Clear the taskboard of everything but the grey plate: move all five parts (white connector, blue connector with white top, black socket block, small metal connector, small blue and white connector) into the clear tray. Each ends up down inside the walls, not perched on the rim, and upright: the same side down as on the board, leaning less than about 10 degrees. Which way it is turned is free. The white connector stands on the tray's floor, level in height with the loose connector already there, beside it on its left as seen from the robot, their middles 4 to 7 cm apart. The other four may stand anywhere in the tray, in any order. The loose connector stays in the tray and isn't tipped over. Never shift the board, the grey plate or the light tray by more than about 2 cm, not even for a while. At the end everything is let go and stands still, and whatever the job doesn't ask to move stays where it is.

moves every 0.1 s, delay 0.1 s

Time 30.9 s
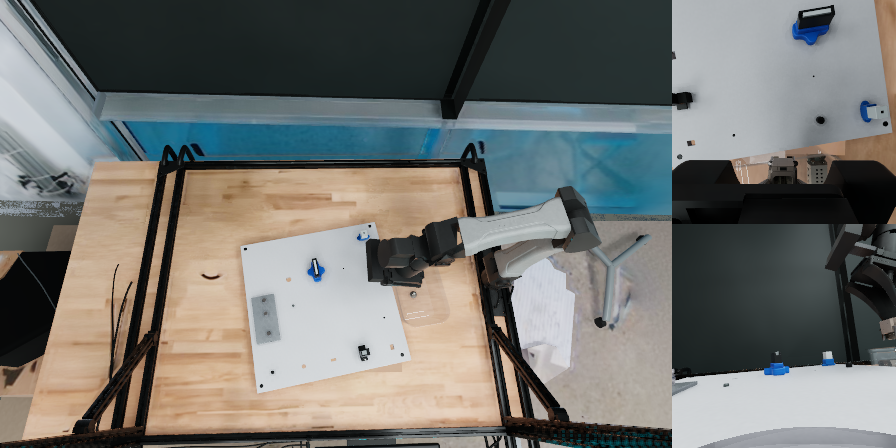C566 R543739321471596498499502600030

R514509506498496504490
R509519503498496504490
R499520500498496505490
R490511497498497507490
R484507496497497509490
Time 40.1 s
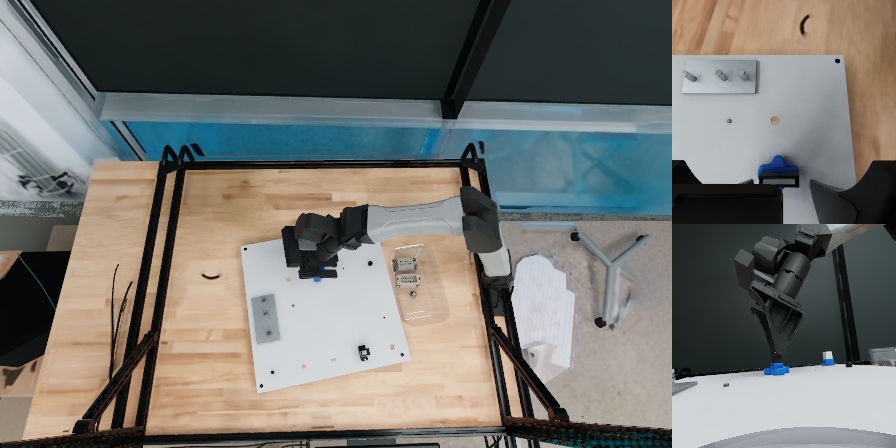C566 R486746330453588489481503598067

R496506497
R496505497
R496505497
R497505497
R498504497
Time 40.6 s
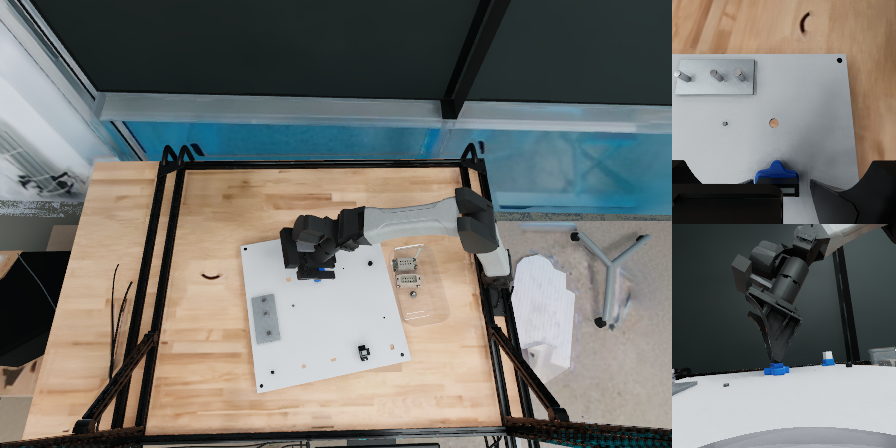C566 R485748330453588489481503598067

R499501497
R499501497
R499501497
R499501497
R499501497
R499500497
R499499498
R499498498
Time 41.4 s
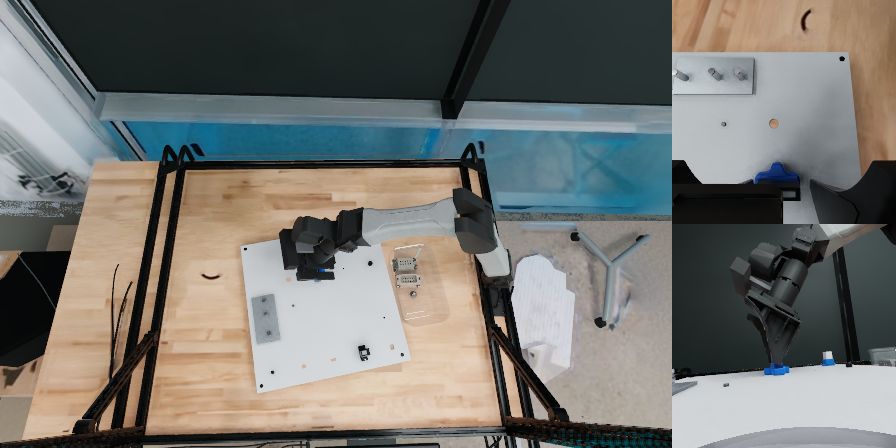C566 R485749329453588488481503598067

R499498499
hold
hold
hold
hold
R501500501501500500470
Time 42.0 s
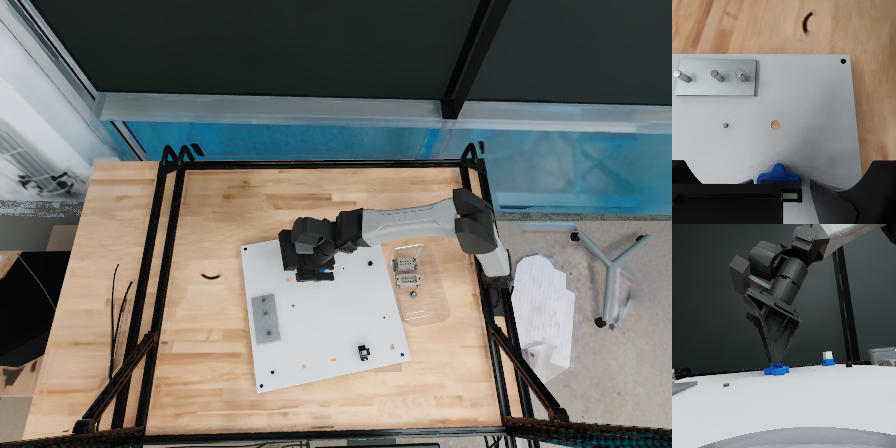C566 R484748329453588488480503598067

R501500501500500500470
R501500500500500500483
R501500500500500500493
R501500501500500500493
R501500500500500500492
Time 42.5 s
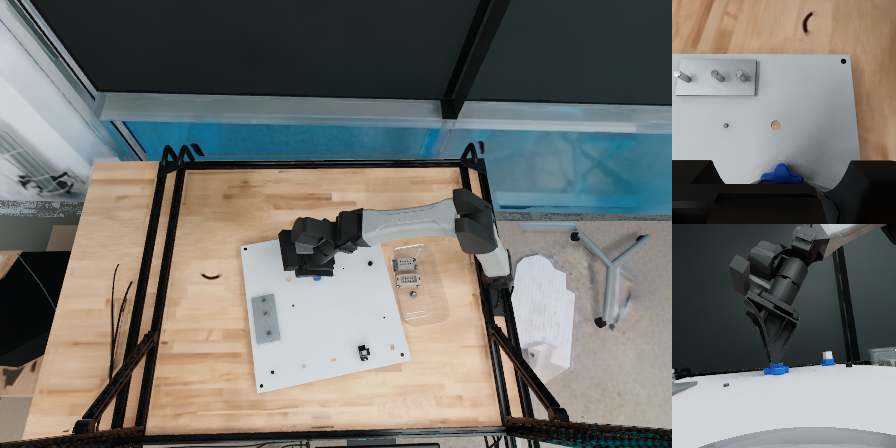C566 R485748329453588488480503598045

R502495500
R503490499
R512477496
R520463493
R532457489501499500490
R541452486
R547456486
R553473487501500498490
R557489488501500496490
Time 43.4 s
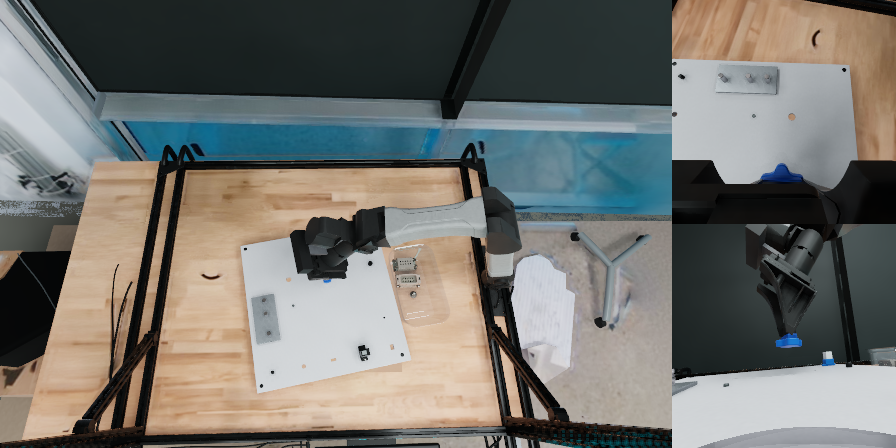C566 R494734322449585487477502597045

R559498488502500495490
R546499492502501496490
R542494492
R543493493501501500490
R550495491
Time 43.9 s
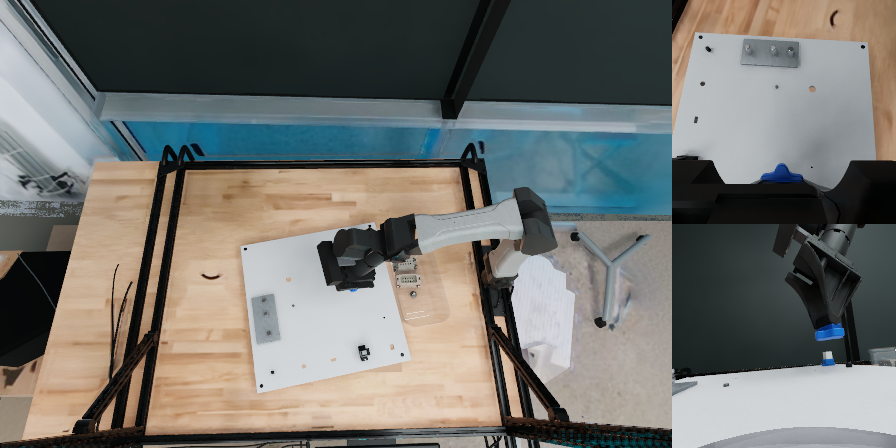C566 R511735317454588486475502597045

R539494492
R537494492501501501490
R540496492
R549498491502501500490
R540497493
